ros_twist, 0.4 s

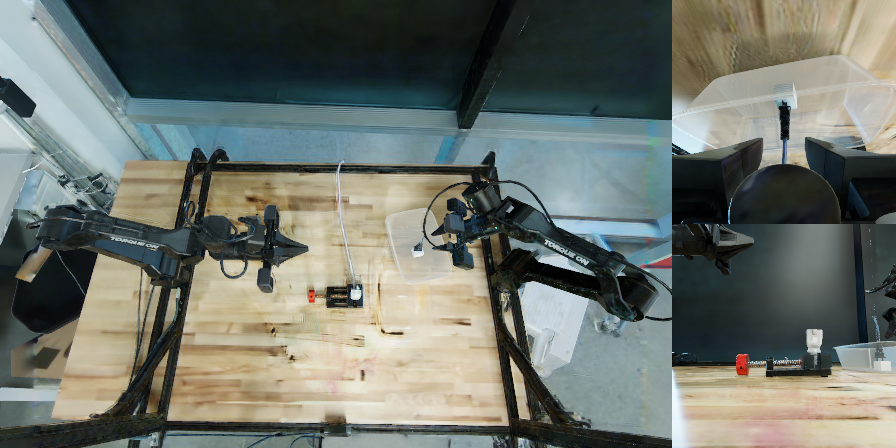R 197 -91 91, 65 0 -76, 2 100 1, 37. Camera 470 289 1036, 0 -41 -91, -100 -2 1

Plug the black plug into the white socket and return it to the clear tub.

twist: {linear: {x: 0.005, y: 0.000, z: -0.005}, angular: {x: 0.00, y: 0.00, z: 0.00}}
gripper: {position: 0.036}
